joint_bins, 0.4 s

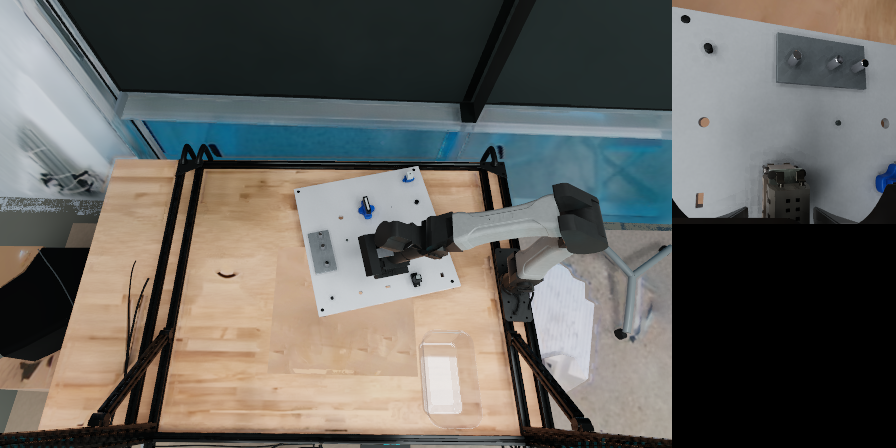R joints -4 91 56 -26 5 -22, 340 -52 73, 49 -12 -86, 23 -94 25, 56. Camera 464 311 1047, 1 -42 -91, -100 -2 0

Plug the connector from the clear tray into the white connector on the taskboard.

127 102 139 92 127 127 193
